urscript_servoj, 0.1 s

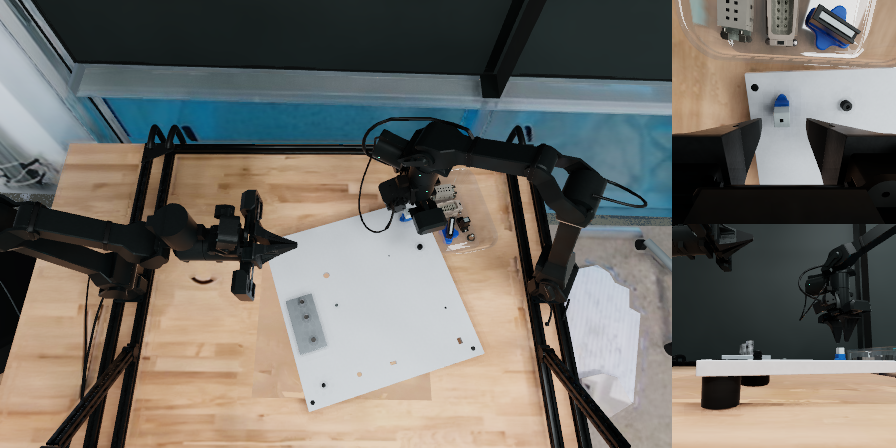R joints -29 106 82 -67 0 -45, 291 -166 93, -1 0 -100, -28 96 0, 40. Camera 460 311 1030, 1 -42 -91, -100 -1 0
servoj([-0.5126, 1.8466, 1.4230, -1.1614, 0.0048, -0.7937])
rq_move(127)

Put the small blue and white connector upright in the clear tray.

servoj([-0.5069, 1.8717, 1.4442, -1.1633, 0.0083, -0.8025])
